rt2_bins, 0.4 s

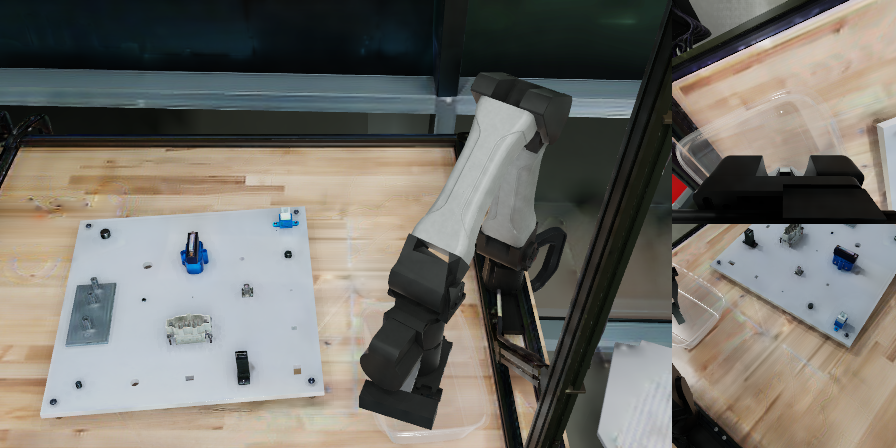R 144 192 38, -1 -2 -100, 94 -34 0, 14. Camera 263 831 926, 0 -73 -69, -100 0 0

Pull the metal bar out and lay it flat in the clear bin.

0 130 132 121 128 128 128 218
